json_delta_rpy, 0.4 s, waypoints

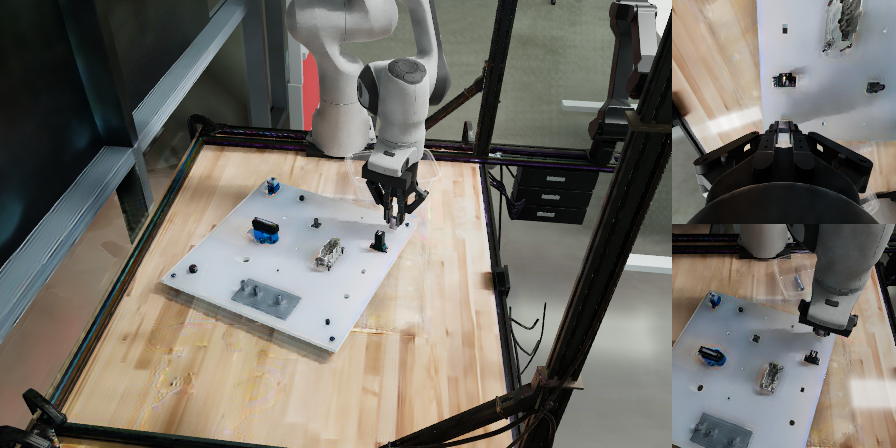R 359 155 67, 0 0 -100, -34 -94 0, 15. Camera 1344 152 843, -77 -9 -63, -12 99 0

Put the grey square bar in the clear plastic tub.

{"arm": {"position": {"x": -30.2, "y": 3.8, "z": 73.6}, "rotation": {"roll": 2.4, "pitch": 5.9, "yaw": 7.6}, "grip": 0.00}}
